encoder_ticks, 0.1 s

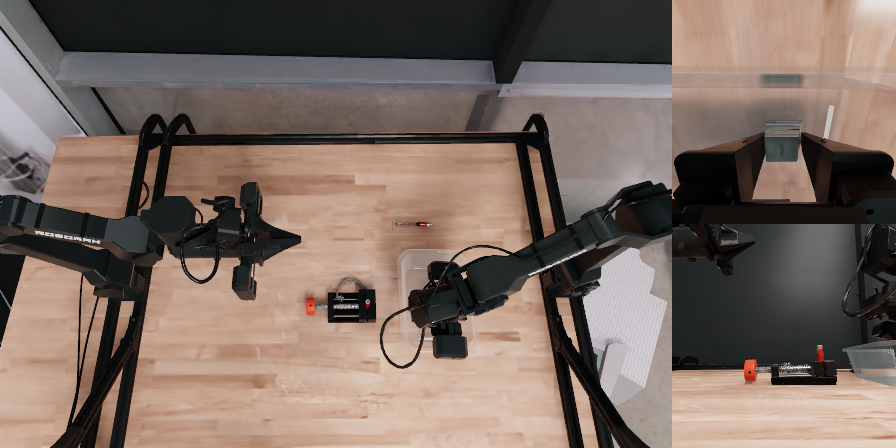R joints 17 91 46 -34 3 17, 274 74 18, 20 0 -98, 1 100 0, 30. Camera 474 311 1012, 0 -41 -91, -100 0 0
2241,3082,2566,1667,2084,2247,30

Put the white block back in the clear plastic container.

2241,3082,2566,1667,2084,2247,48
